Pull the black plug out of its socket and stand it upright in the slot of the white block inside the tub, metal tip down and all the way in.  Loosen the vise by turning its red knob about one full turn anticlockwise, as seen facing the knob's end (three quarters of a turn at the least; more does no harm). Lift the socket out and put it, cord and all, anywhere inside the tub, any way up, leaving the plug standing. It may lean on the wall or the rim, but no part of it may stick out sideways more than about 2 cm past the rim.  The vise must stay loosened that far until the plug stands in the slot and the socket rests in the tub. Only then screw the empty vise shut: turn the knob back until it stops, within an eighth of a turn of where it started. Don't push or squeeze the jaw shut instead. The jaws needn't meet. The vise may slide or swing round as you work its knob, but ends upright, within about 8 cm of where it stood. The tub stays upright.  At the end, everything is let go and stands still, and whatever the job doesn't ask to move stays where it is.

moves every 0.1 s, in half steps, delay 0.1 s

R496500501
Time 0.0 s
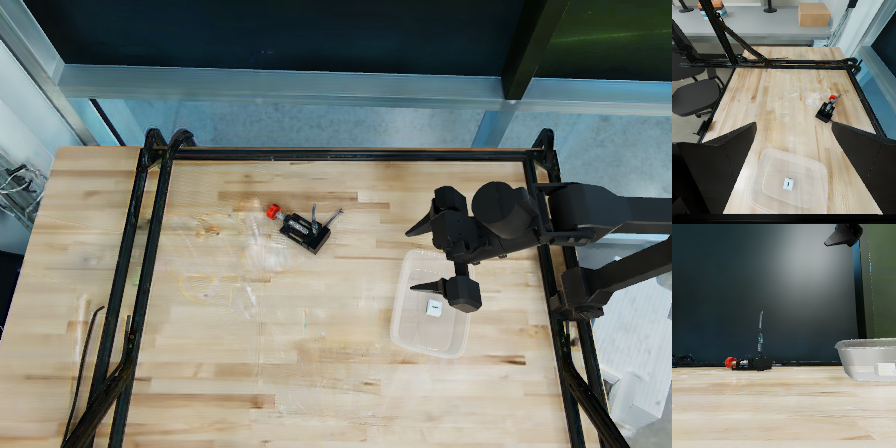C564 R527686330422563498499502600087

R486502509499504496500
R469506517498510491500
R455508526496514489500
R443516534495516486500
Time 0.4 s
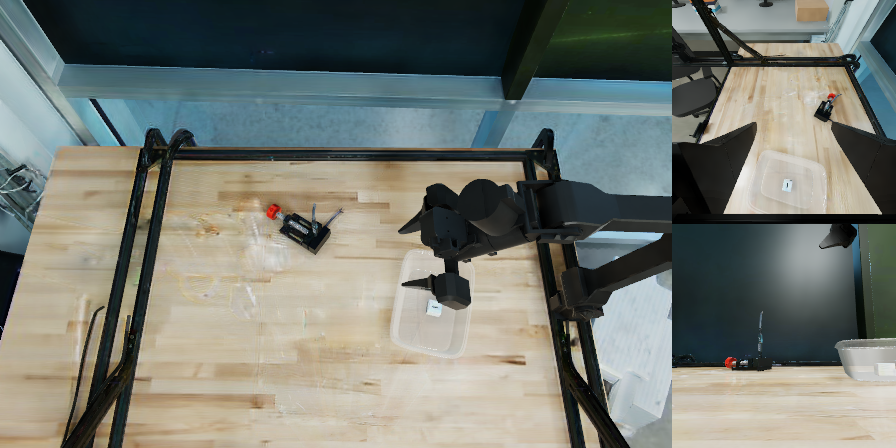C564 R522687332425566501503502600087

R432524544494520482500
R426534550492524480500
R423546556493526478500
R422556562493526478500
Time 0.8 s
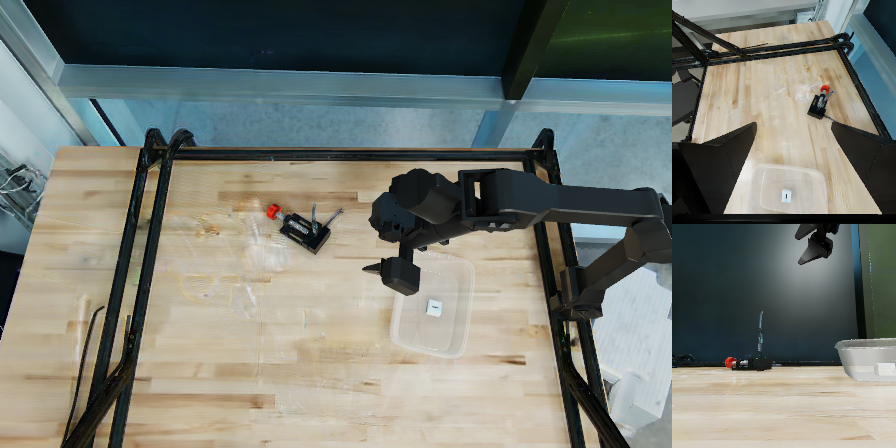C564 R509694341435575508518505598087

R427566567493526478500
R433574568494526480500
R441582568494526480500
R449584566494526480500
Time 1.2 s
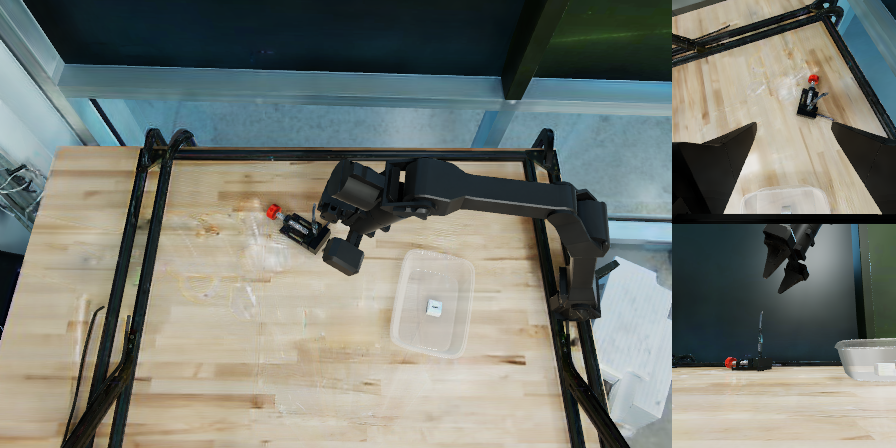C564 R496709355450585515536505593087

R461584561494524482500
R471576555495520485500
R477564544496516489500
R486548532498512491500
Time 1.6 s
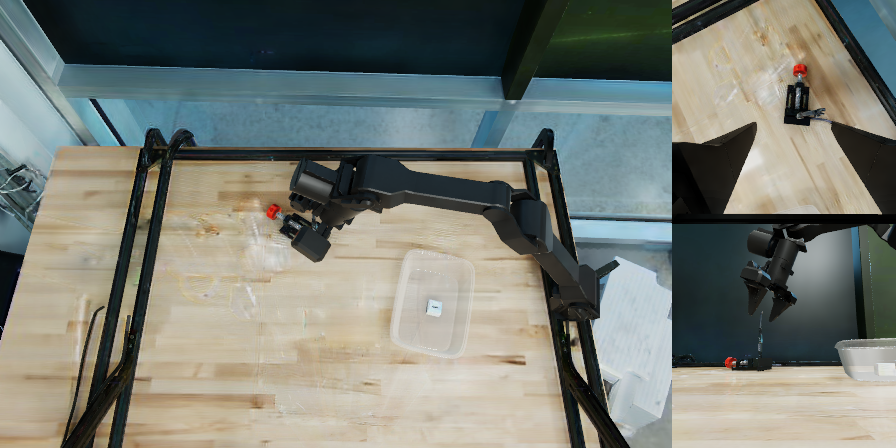C564 R489726366463591519551503586087

R493528519499508496500
R496510507
hold
hold
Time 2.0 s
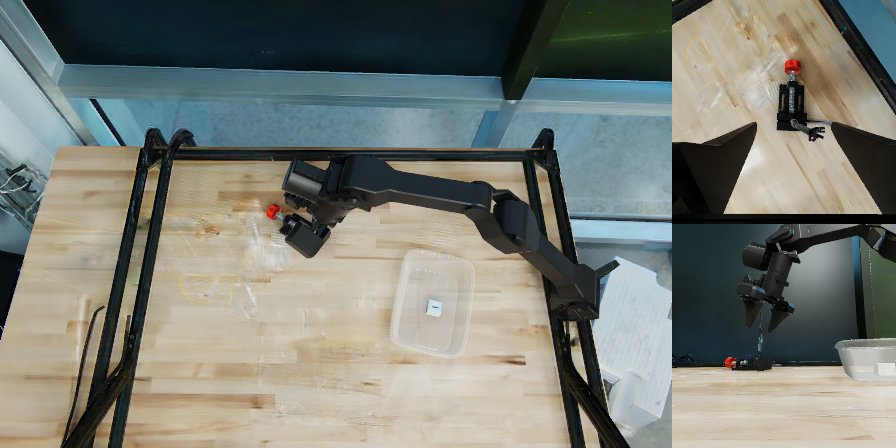C564 R488731370467592520555501584087

hold
hold
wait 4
R502510500500500498460
R502520500499500496460
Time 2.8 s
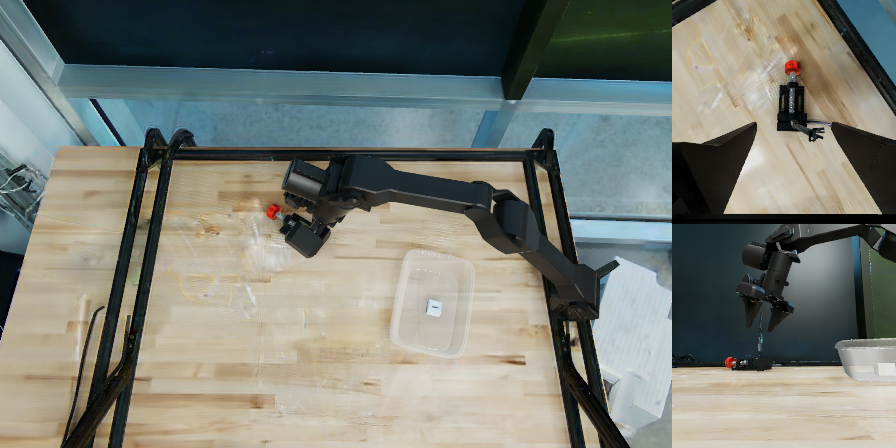C564 R488731370467592520555501584080

R501516502499500496460
R500514502499500498466
R500514500498500500488
R502518500
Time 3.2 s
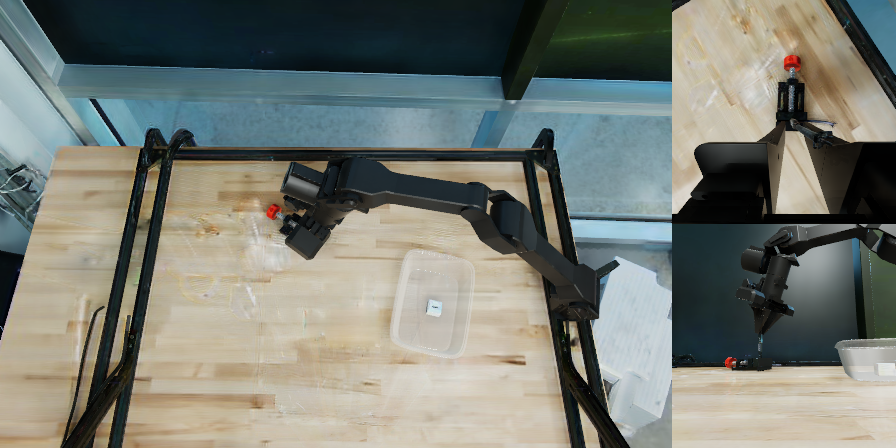C564 R489734370469593520555500584016

R502516500500500498505
R500508500
R500504502
R500502500500500500485
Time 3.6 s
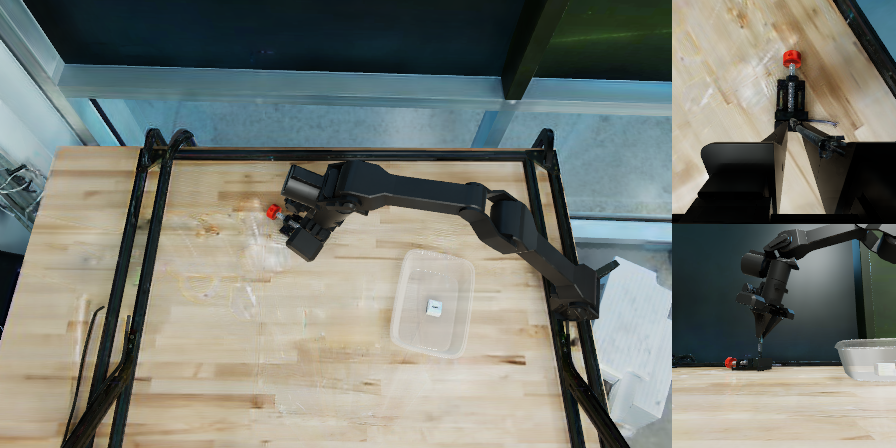C564 R489736370470593520555500584016

R500502500498500500485
hold
hold
hold
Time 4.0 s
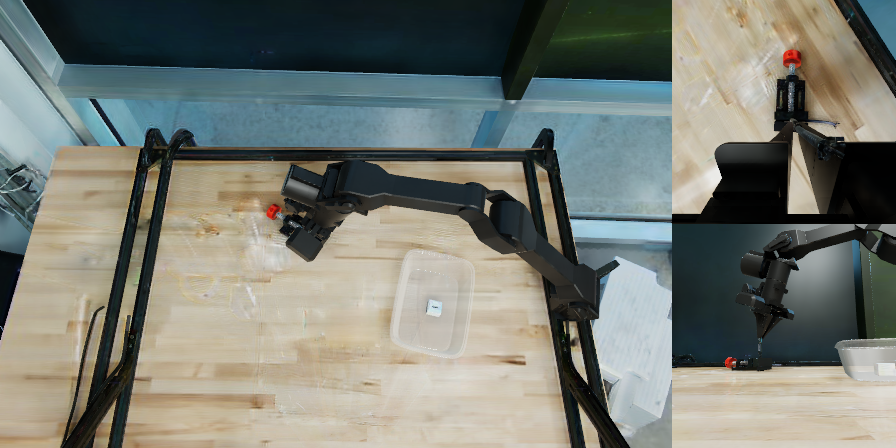C564 R489737370470593519555500583005

R500496500
R500492500
R500486500
R500480500
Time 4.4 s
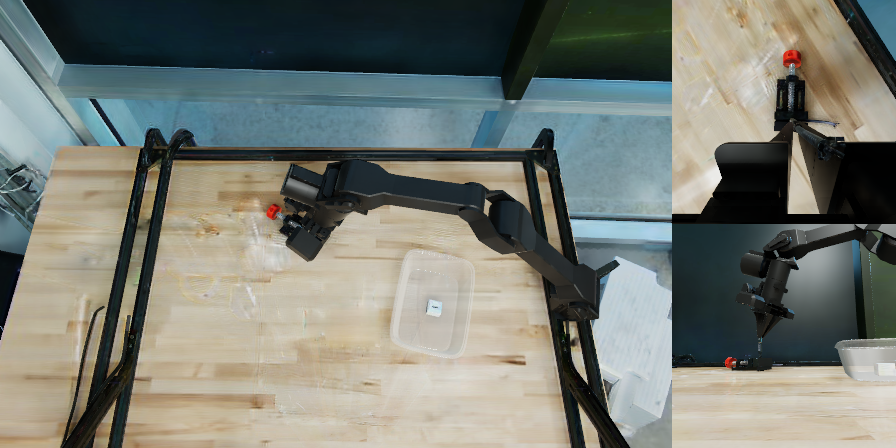C564 R489736370471594519555500583005

R500468500503500505496
R498462500504500509496
R500476500503500507496
R500492500
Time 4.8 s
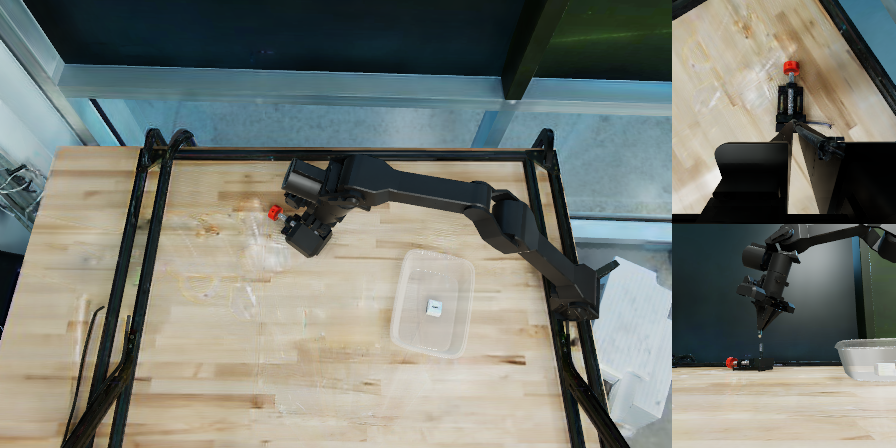C564 R489730370467592520555501583005

hold
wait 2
R500500498
R504496491500498500496
R513494480
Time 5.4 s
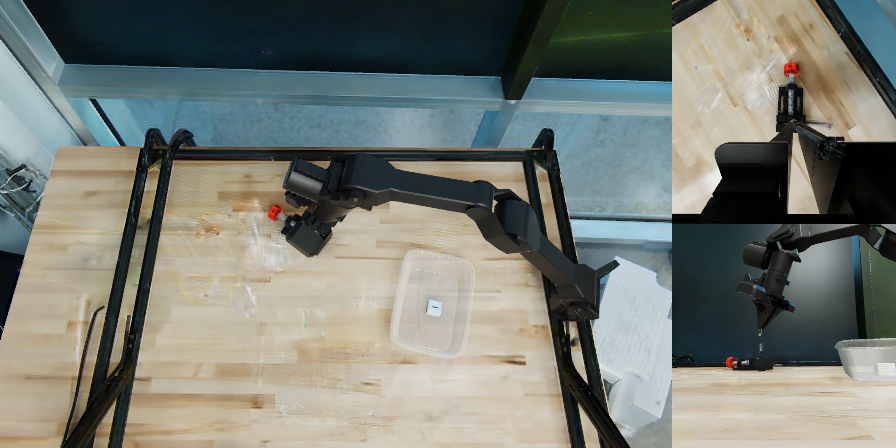C564 R489730370467592520555501584005

R519490470500494500496
R526490461498494500496
R533488454498494500496
R541488448500492500496
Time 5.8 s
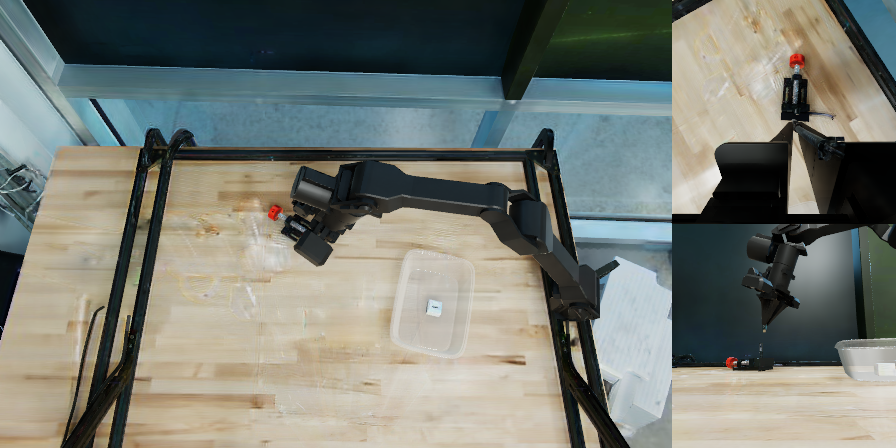C564 R493728364467592519552501585005

R550490444500490500496
R559494442500490498496
R567498442500492498496
R573504441500490500496
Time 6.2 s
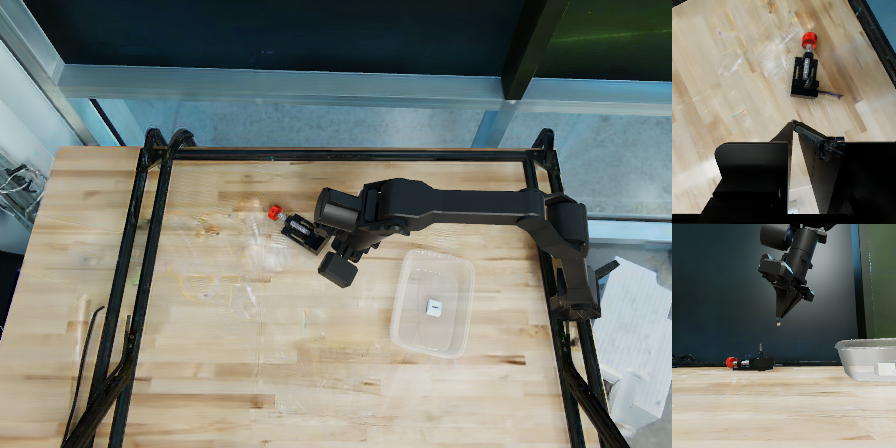C564 R504726352466593517546501589005

R579510445498490500496
R585516446499490498496
R588520449500490498496
R589526455500490498496
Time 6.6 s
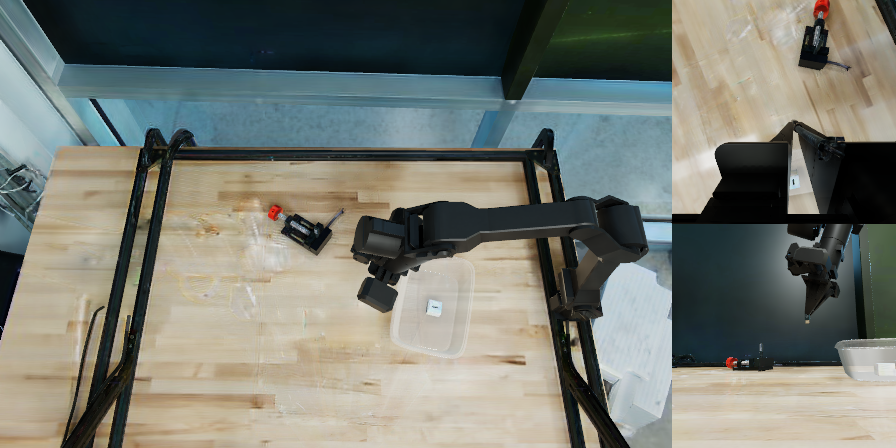C564 R520727341466593514540501592005

R587532461500490500496
R586534467500490500496
R583536472500492500496
R575536477500492500496
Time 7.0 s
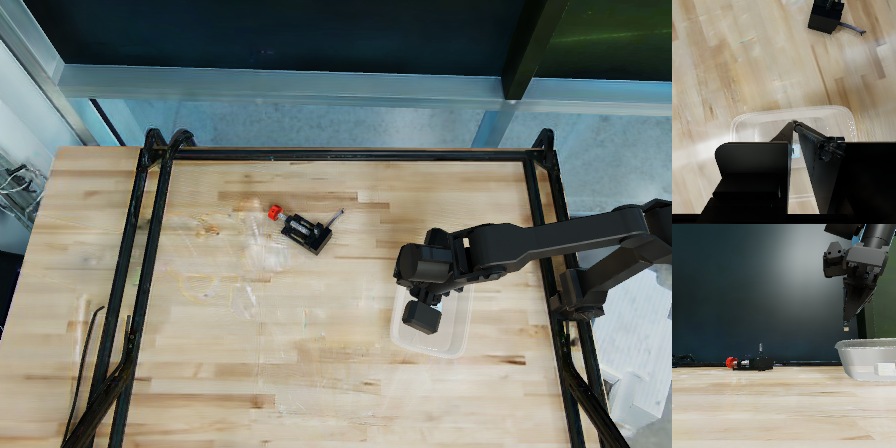C564 R537733334465593511533501594005

R566536481500492498496
R557534487
R545528490500496500496
R532520493
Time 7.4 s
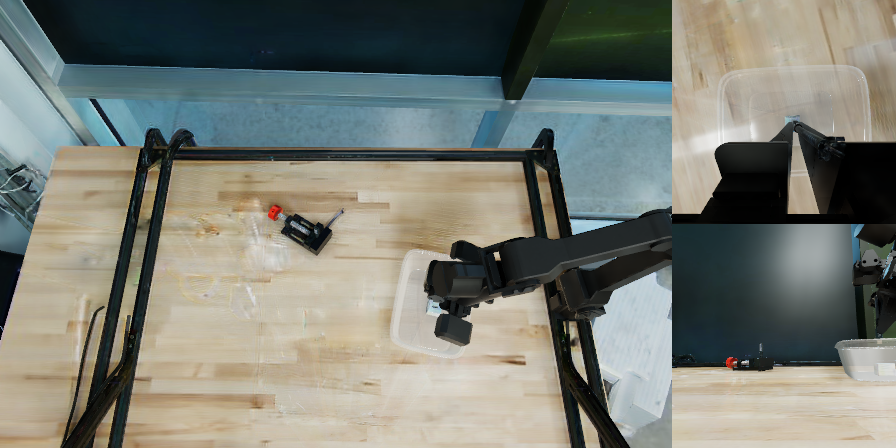C564 R550740330465593510529501596005

R519512496
R509506498
hold
hold
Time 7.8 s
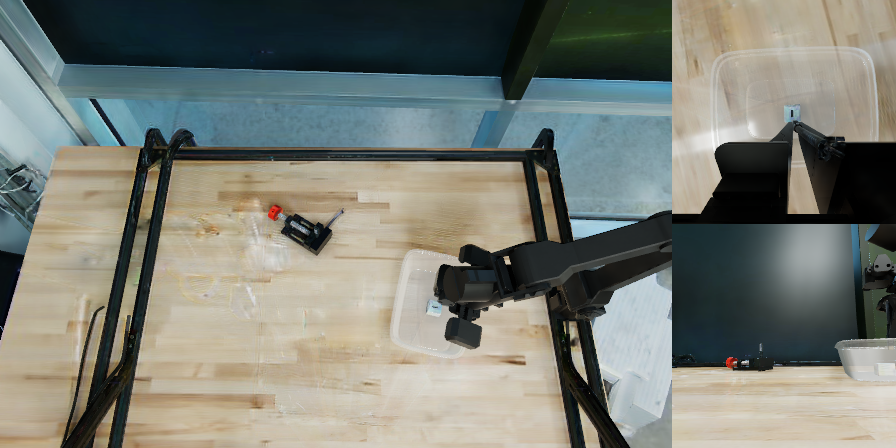C564 R553742329465593510528501596005

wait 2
R498502501500498500496
R495506503
R496508501
R496508501500498498496
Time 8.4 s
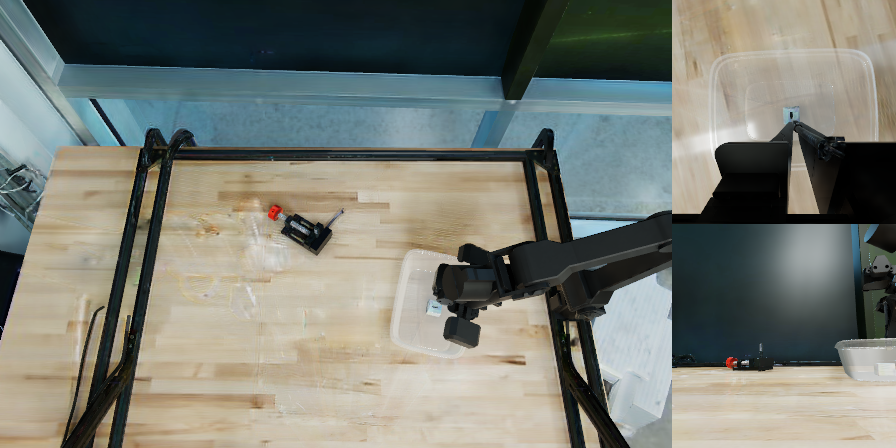C564 R553742330464593510528501596005

R494508501
R494506501500496500496
R496508501
R496508501
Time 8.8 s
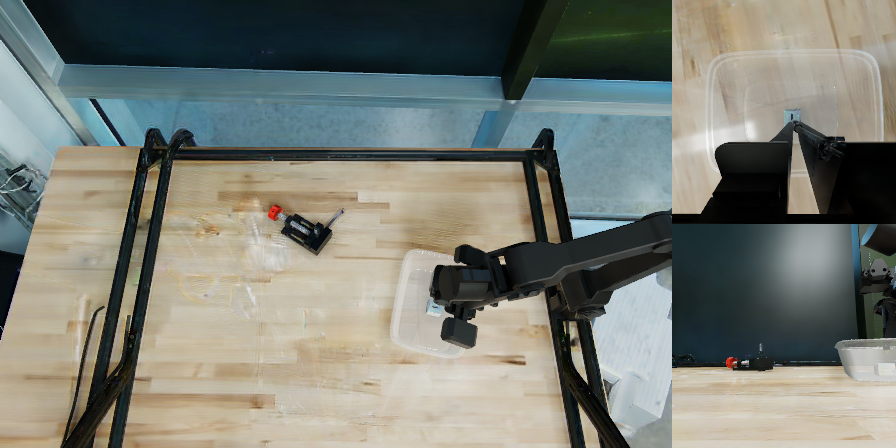C564 R551744330464593509526500596005

R494508501
R493508503500498500496
R493508503
R498508501
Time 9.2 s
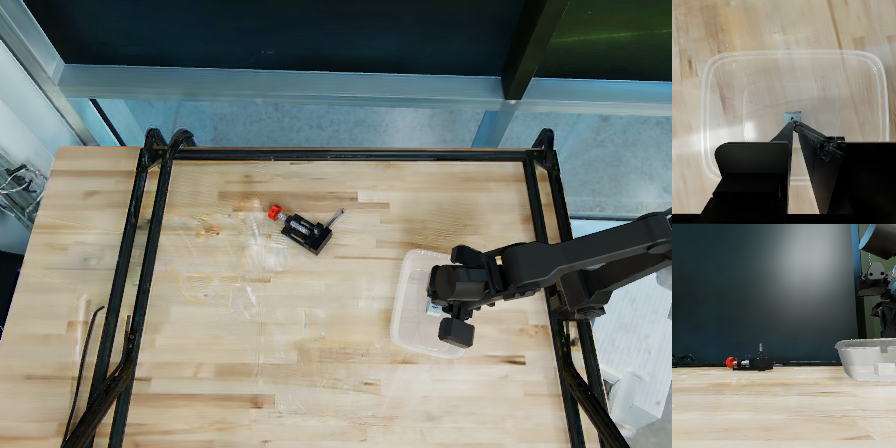C564 R550745331464593509525500597005

R500510498
R500510500
R500510500
R500508500
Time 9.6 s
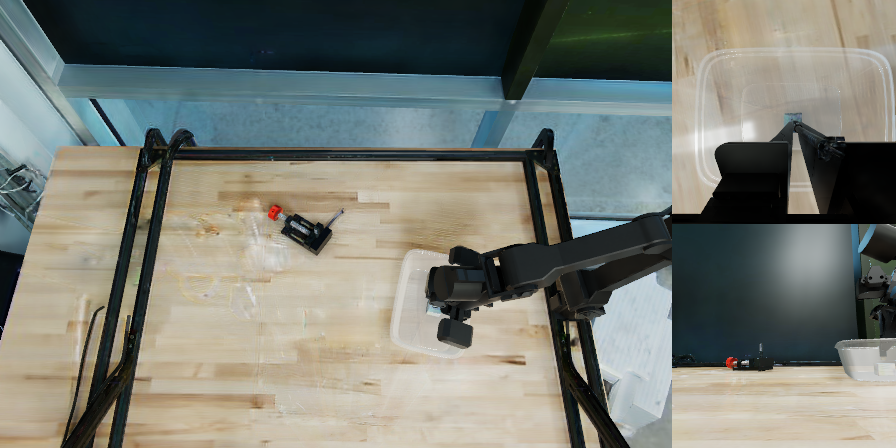C564 R550747331464593509525500597005

R500506500
R500506500
R500508500
R500508500
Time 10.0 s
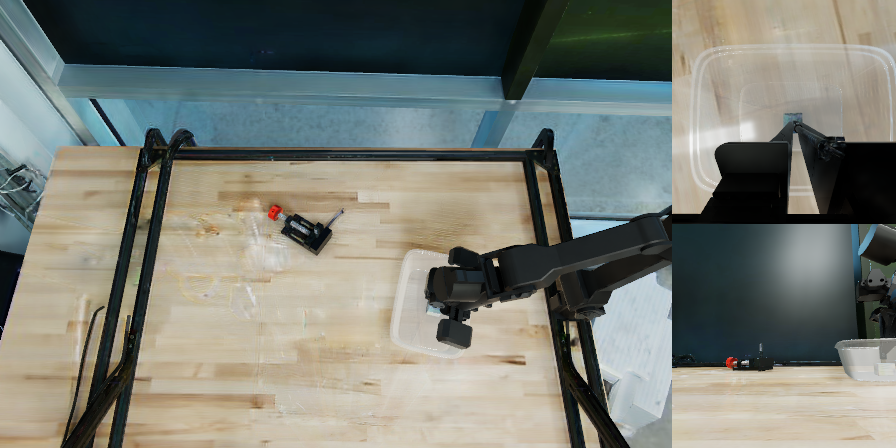C564 R550748331464593509525500597005

R500510498
R500508500
R500506500
R500508500
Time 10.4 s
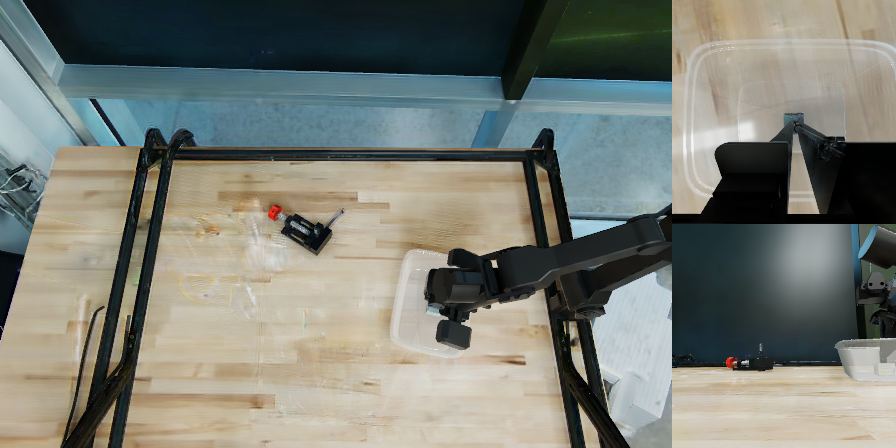C564 R550750331464593509525500597005

R500508500
R500500500
R500500500
hold
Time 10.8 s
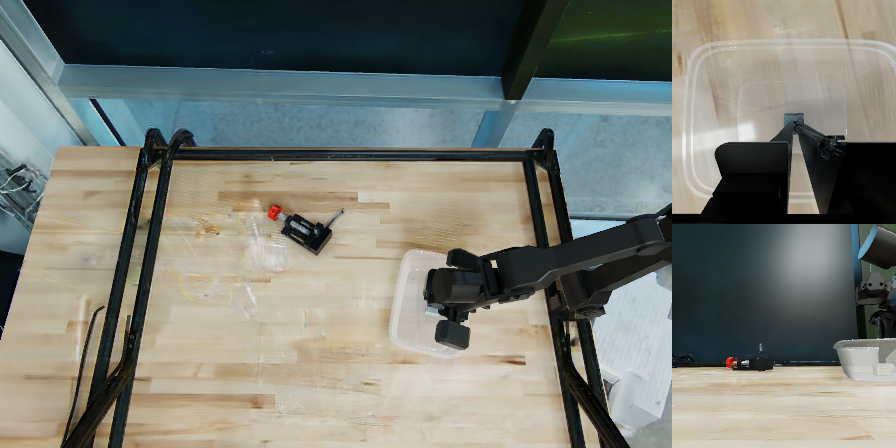C564 R549750331464593509525501597005

hold
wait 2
R502502499500500502520
R502500500500500500520
R500498500500500500536
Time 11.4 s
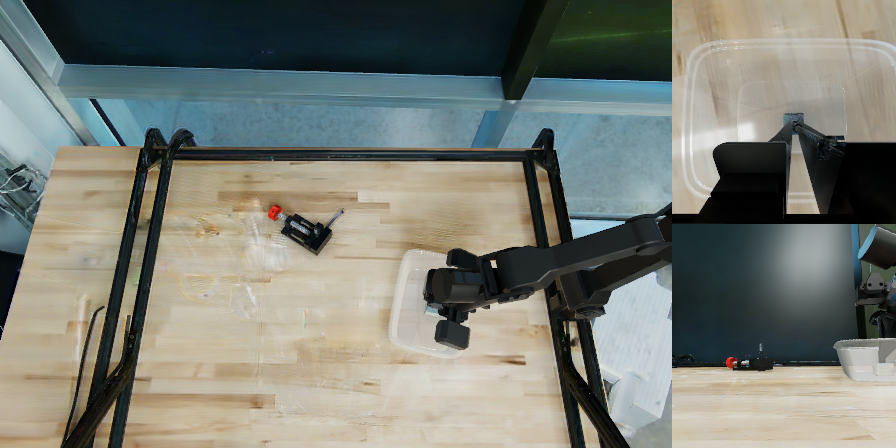C564 R550750331463593509525501597016

R498496500500500500516
R500472500500500500509
R500448500
R502424500
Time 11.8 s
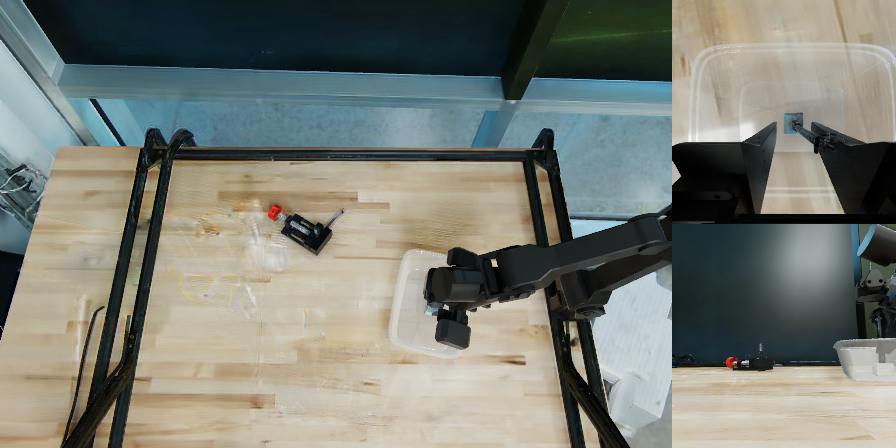C564 R550747331464593509525500597040

R502414500
R502406500
R502408500
R500444500
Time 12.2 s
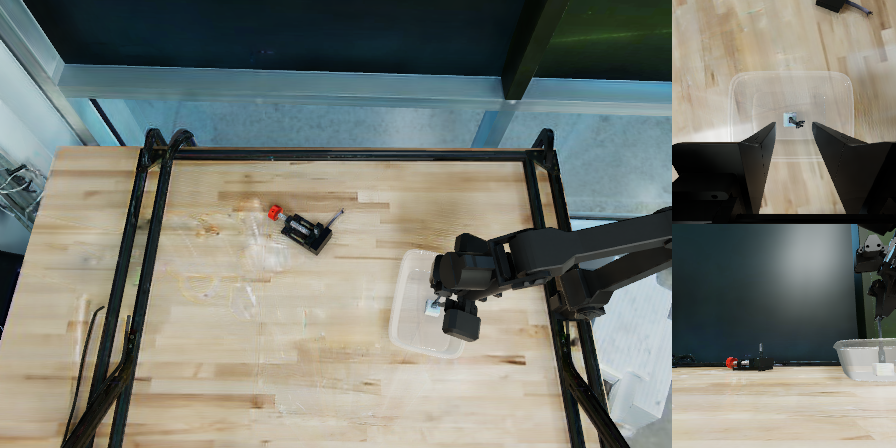C564 R550730331464593509525500597041

R500482500
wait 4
R496498501
R480492506501502502500
R456488510503504505500
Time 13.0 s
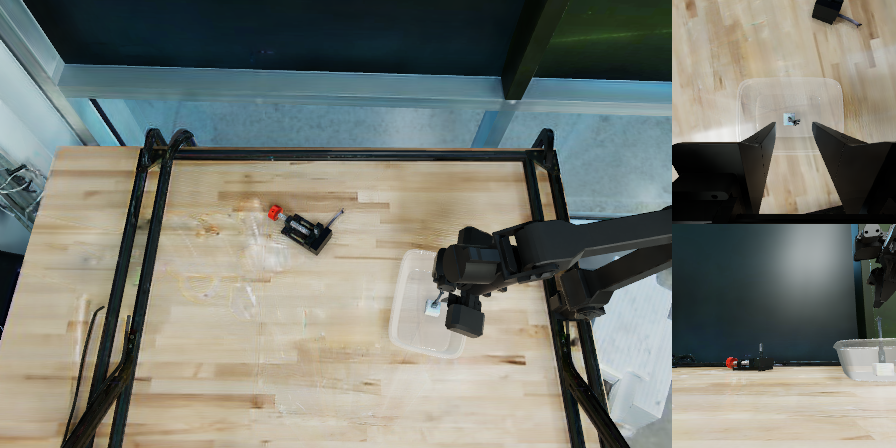C564 R549725331464593509525501597041

R434484517504506507500
R416482525506506508500
R398484533508508510500
R384488540510510511500
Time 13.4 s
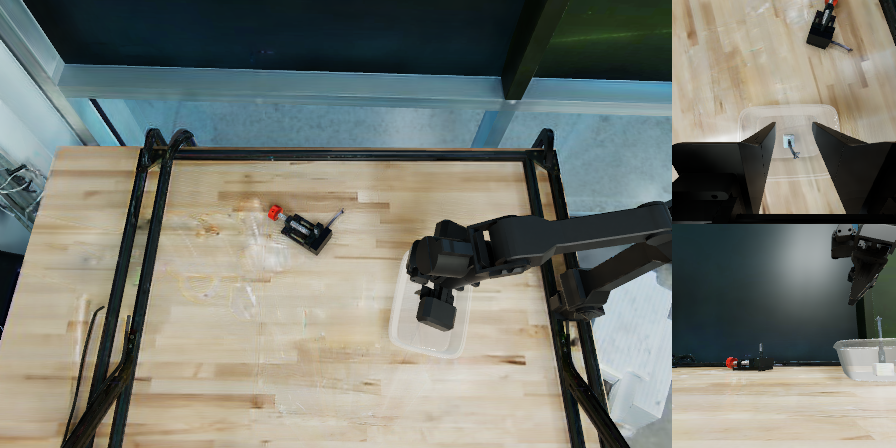C564 R532722336459590514530498595041

R375494551510510511500
R369502559510512511500
R367512567511512513500
R368524574511514513500
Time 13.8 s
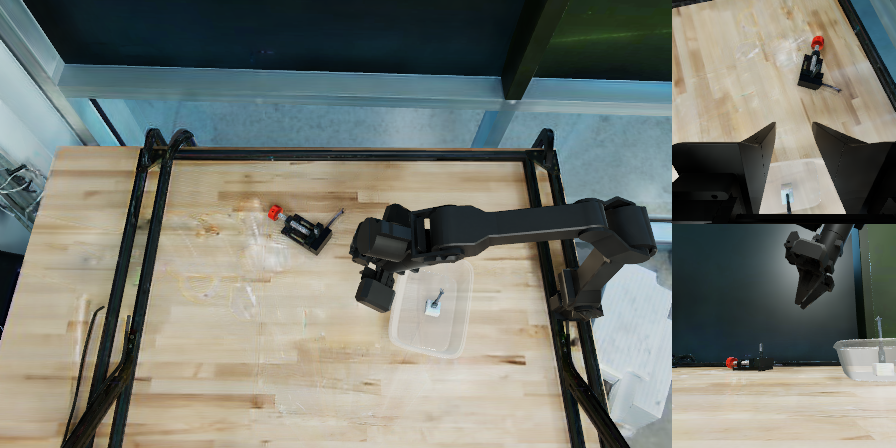C564 R510722345455586523537495593041

R374534583512514511500
R383544585512512509500
R395552586512512509500
R408554585512514509500
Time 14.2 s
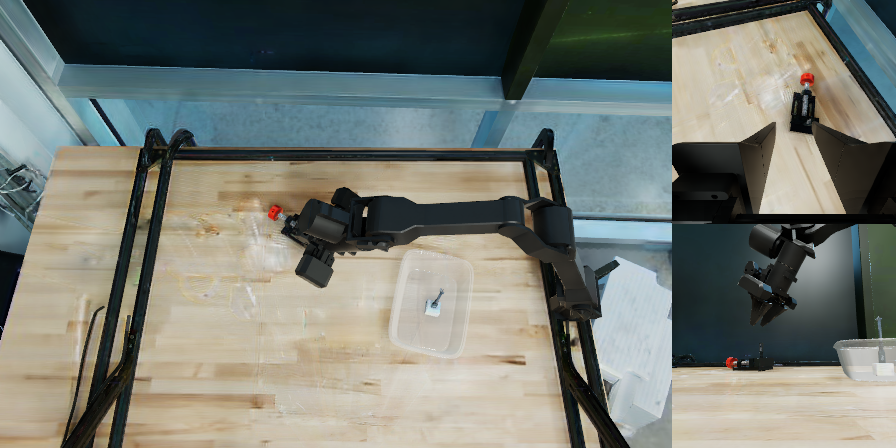C564 R485731362451581534545490589041

R423556583510512509500
R439554576510512509500
R451550567509510506500
R463542553507508504500
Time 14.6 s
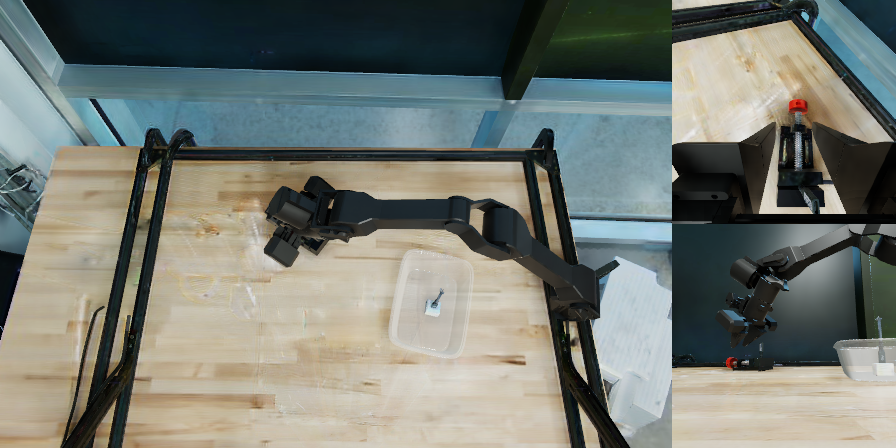C564 R471743378450575543553487584041

R476530540505506503500
R488520524
R494506509
hold
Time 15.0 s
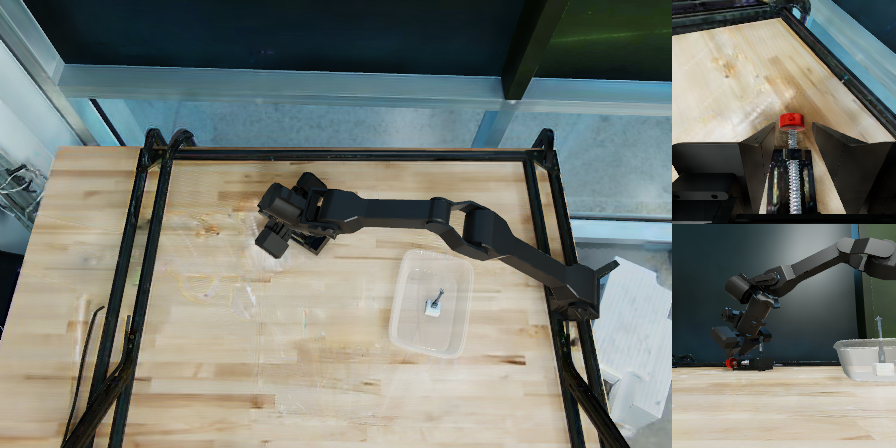C564 R467749385451573548557485581041

hold
hold
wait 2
R500506498504500499500
R500508498509498496500
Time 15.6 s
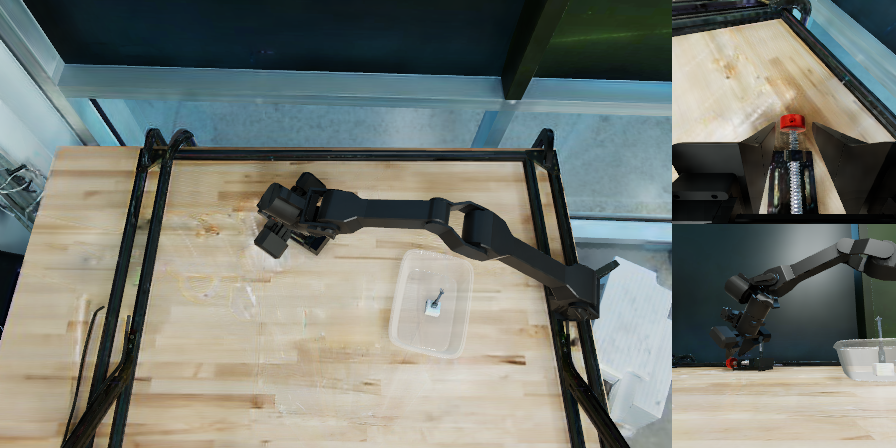C564 R467749385451573548556485581041

R500514500512498495500
R499514504510500494500
R497512503507500496500
R495508503
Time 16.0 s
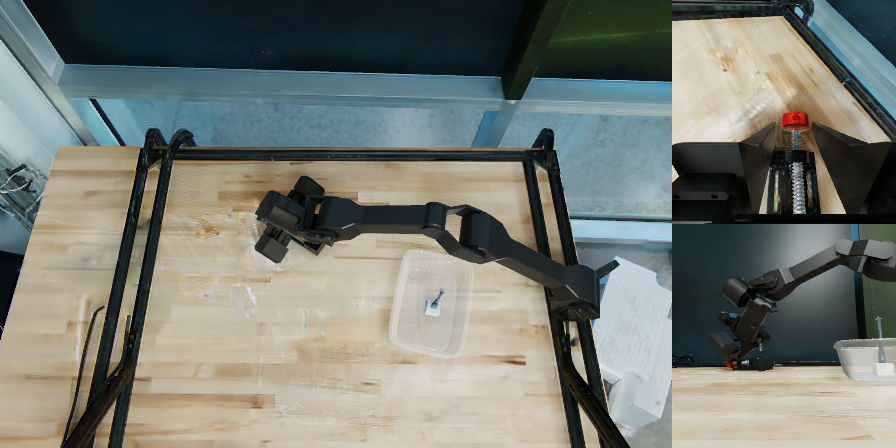C564 R466751385453571552555478581041

R495506505
R494508507
R494506507
R497504503
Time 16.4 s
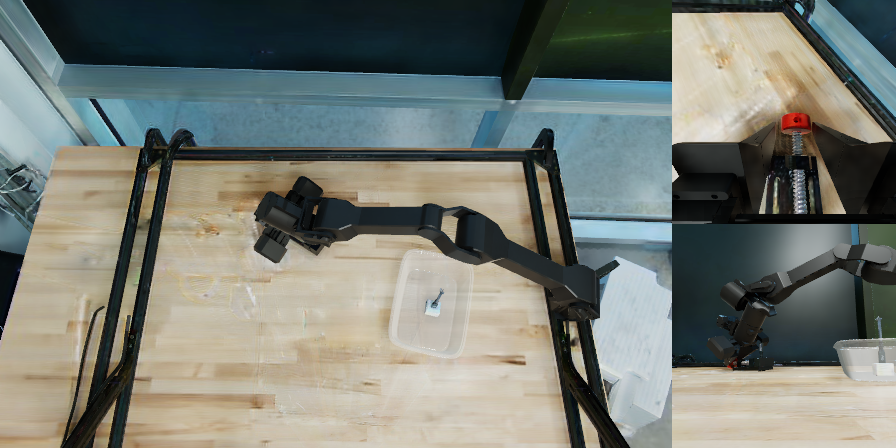C564 R465753386453571553555476580041

R498502501
R500502502500500502486
R500500500498500501486
R500500500486500509495
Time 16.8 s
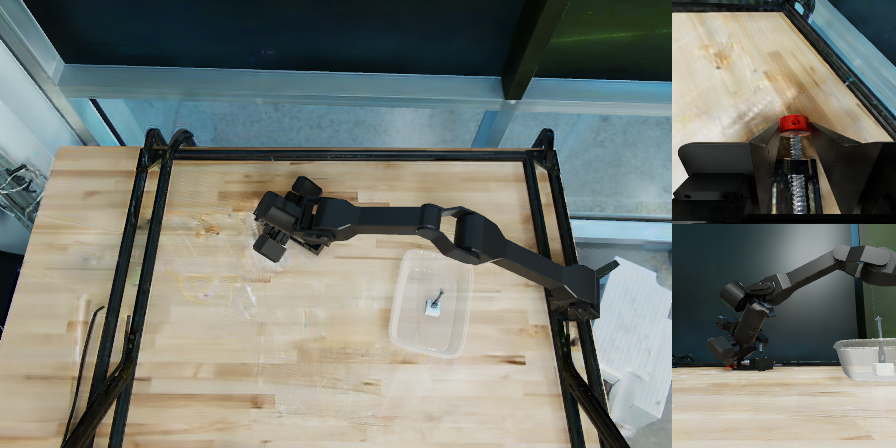C564 R465753386453571553555477581033

R500500500475500517500
R501500502471500520500
R500500500469498519506
R500500500469498519500
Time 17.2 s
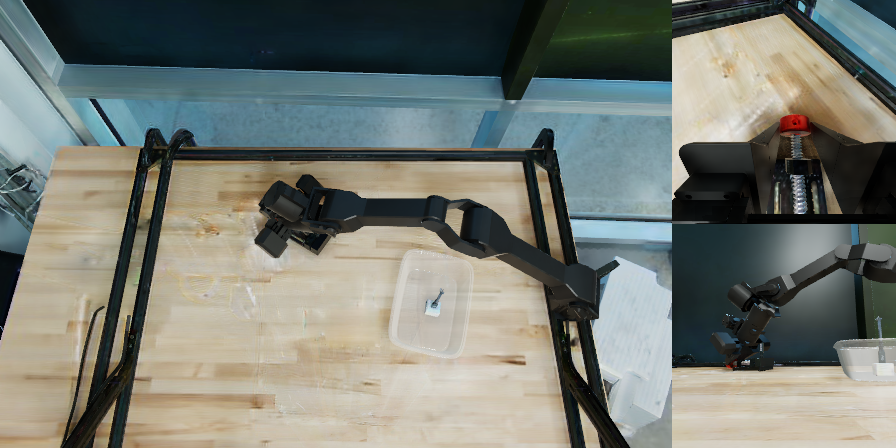C564 R465754386445573541556496583032

R500500498471498520500
R500500500471500520500
R500500498470500522500
R500500498468498521500
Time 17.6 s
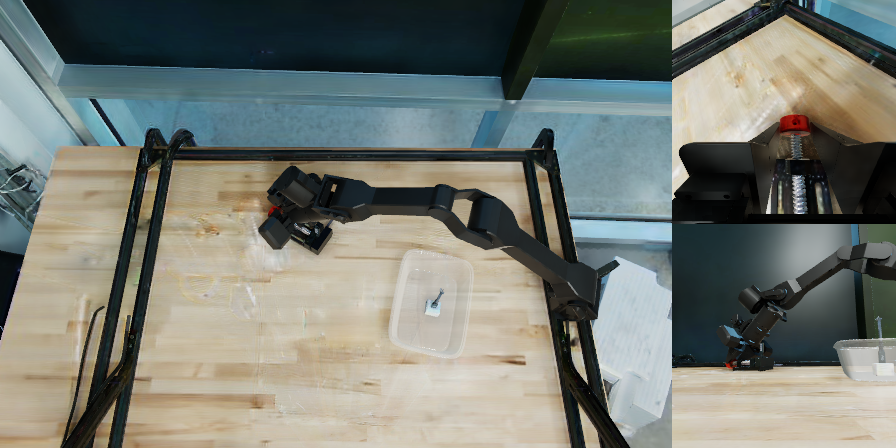C564 R465754385434571524555524580032

R500500498469498519500
R500500498483498510514
R502500500495500503511
R500500498514502491506
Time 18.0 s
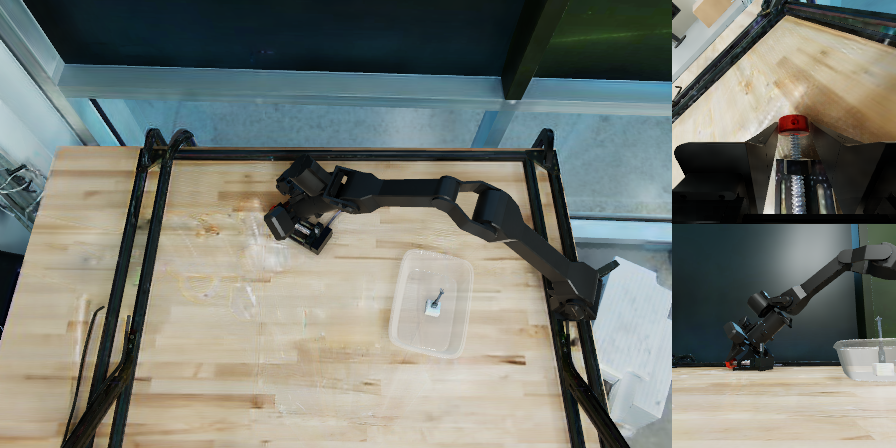C564 R464755385428567514552540575042

R500498500525502483495
R501498502531502481506
R502500500529500480500
R501502502530500478500
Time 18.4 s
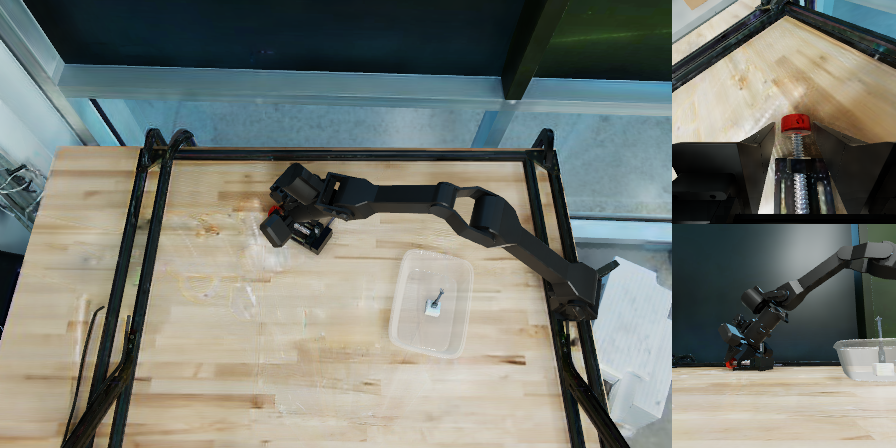C564 R465754385435571526555521581042

R500500502530502478500
R500500502531502481500
R500498500531502481500
R500504498530502478500
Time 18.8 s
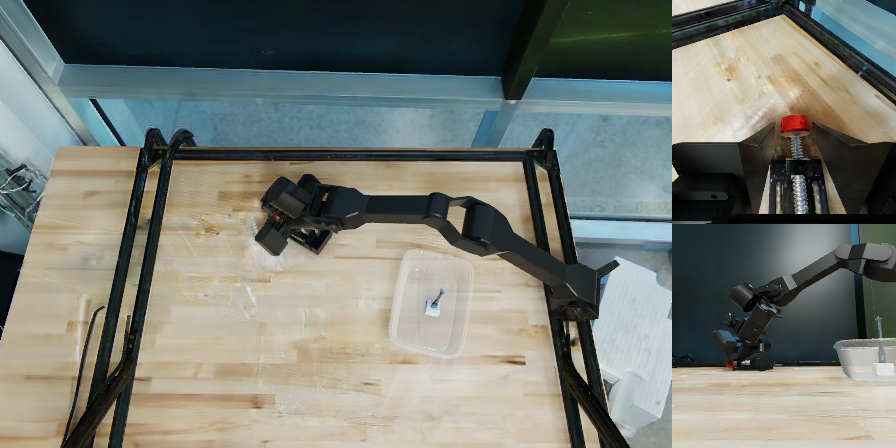C564 R465754386445573541556496583042

R502500500530502478500
R502498500517500488486
R501500502505500497486
R500500502488500509495
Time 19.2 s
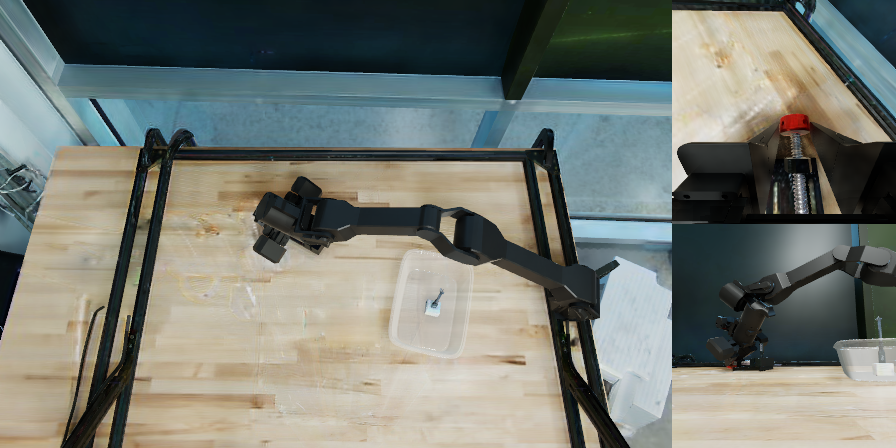C564 R465753386453571553554476581033

R500500500475500517500
R501500502468498521500
R500500500468498521500
R500502500471498520506
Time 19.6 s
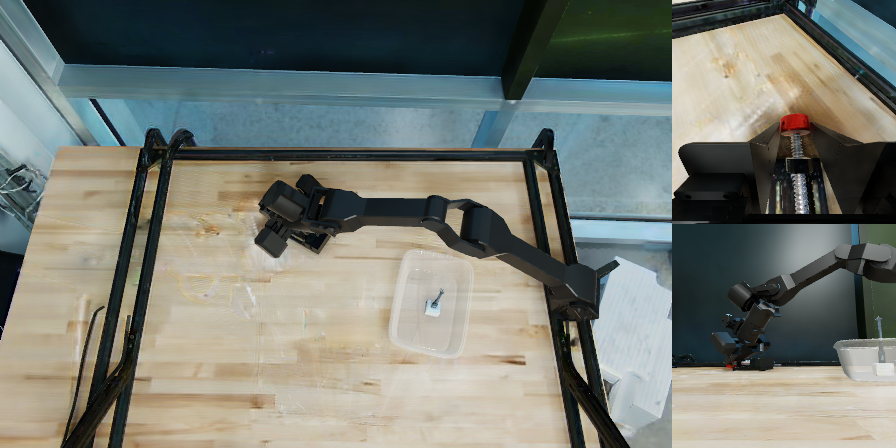C564 R465753386445573540556496583033

R500500498471500520500
R500500498469500519500
R500502500469498519500
R500500500471498520500
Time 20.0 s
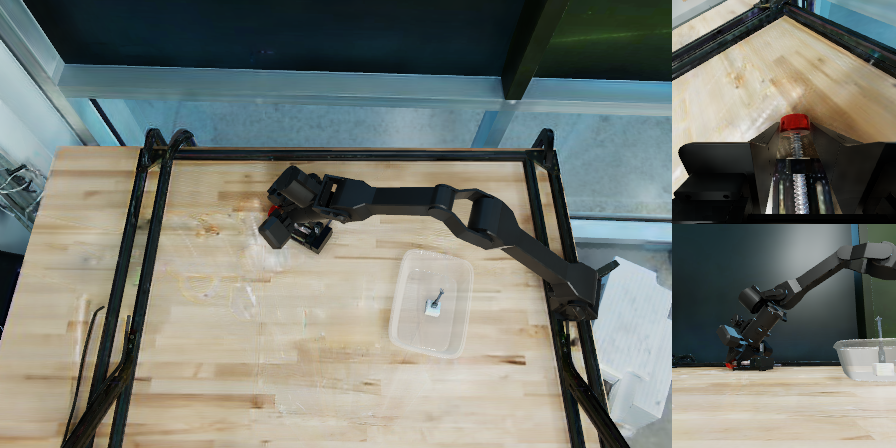C564 R465754385435571526555521581033

R500500498471498520500
R500502498483500512514
R500500500495500503510
R500500498512500491506
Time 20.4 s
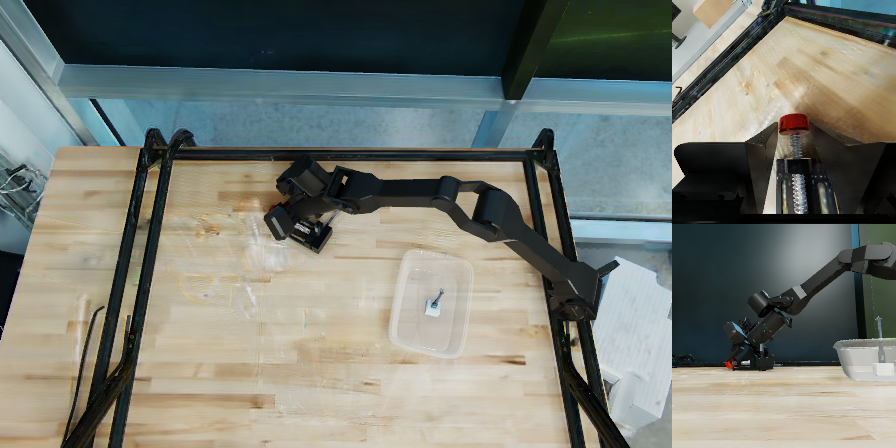C564 R464754385427567515552540575042

R500498500525500483495
R502500500531502481506
R502502499530502478500
R500500500529502480500
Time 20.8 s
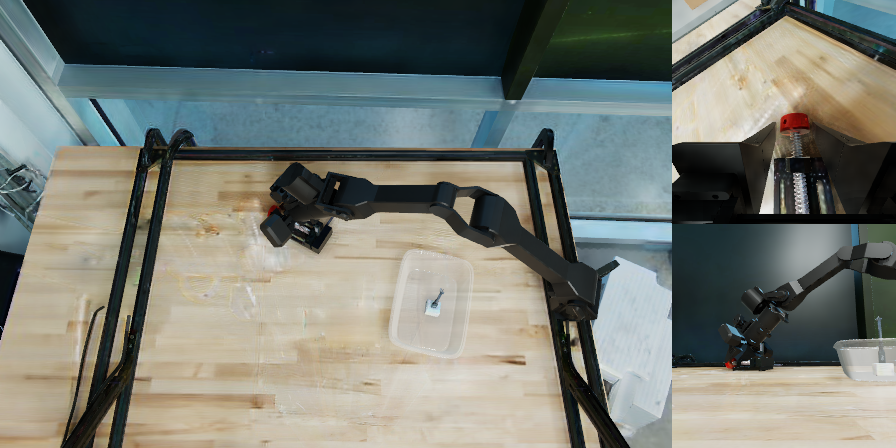C564 R465754385435571526555521581041

R500500500529500480500
R502502500530500478500
R501500502532502479500
R501500502532502479500
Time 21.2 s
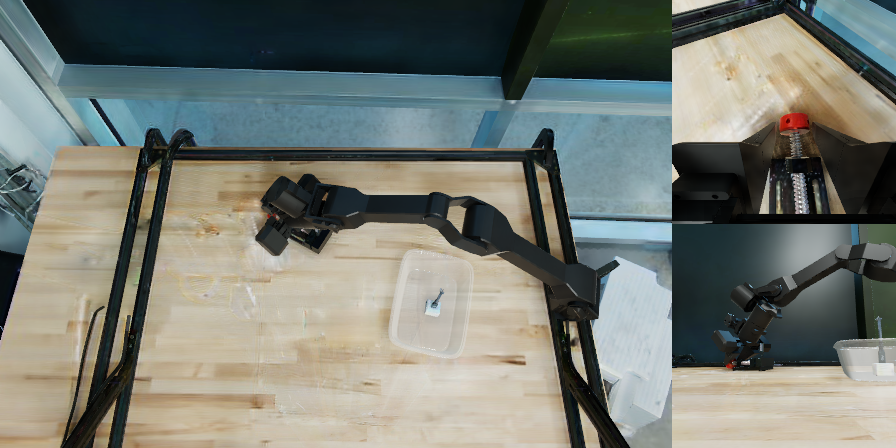C564 R465754386445573541556496583041

R500500500529502480500
R502500500517502488487
R502502500505500497487
R500500502488500509494
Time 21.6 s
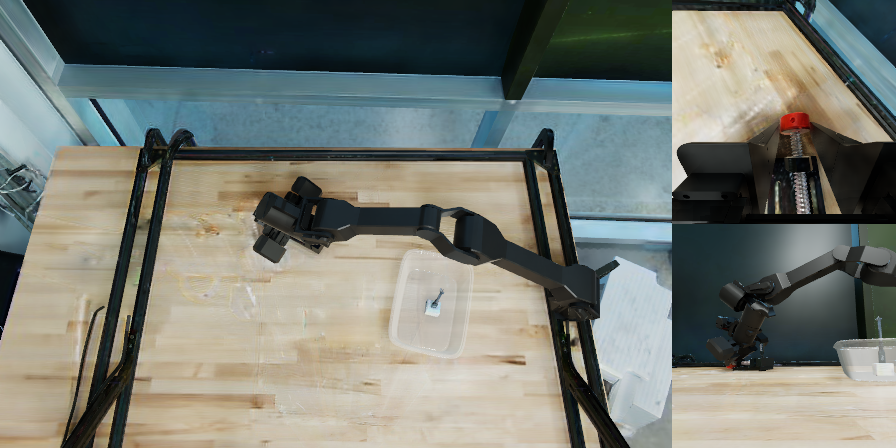C564 R465753386453571553554476580034

R501500502475500517495
R501502502469500519495
R500502500469498519495
R500500500471498520506
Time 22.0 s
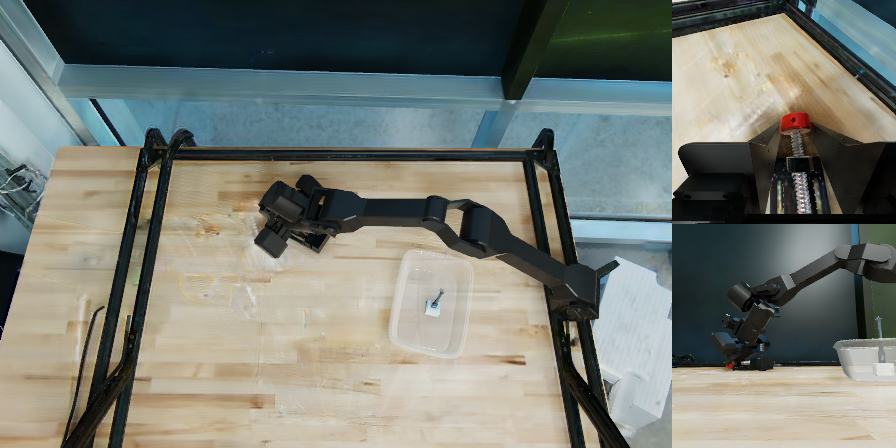C564 R465754386445573541556496583033

R502500500470500522500
R502500500471500520500
R500500498469498519500
R500500500469498519500
